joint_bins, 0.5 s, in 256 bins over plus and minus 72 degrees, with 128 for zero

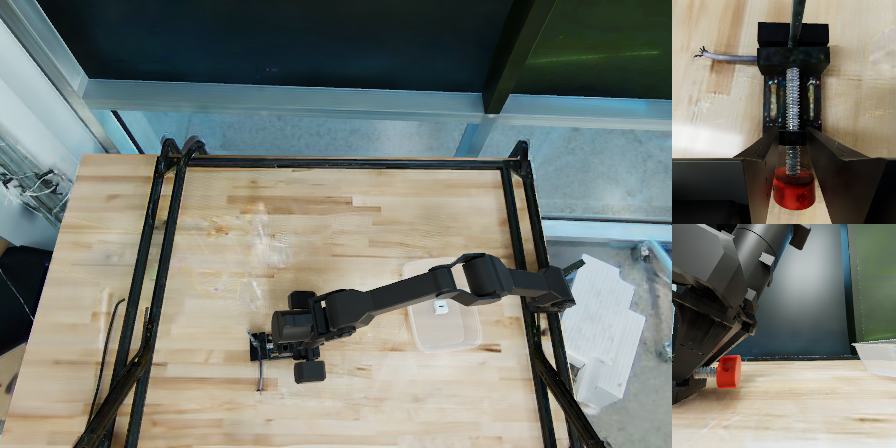R joints 11 140 114 -38 1 3, 562 110 29, 43 6 -90, 14 -99 0, 20. Camera 474 298 1056, 0 -42 -91, -100 -1 1

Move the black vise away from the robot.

128 128 128 129 128 128 99
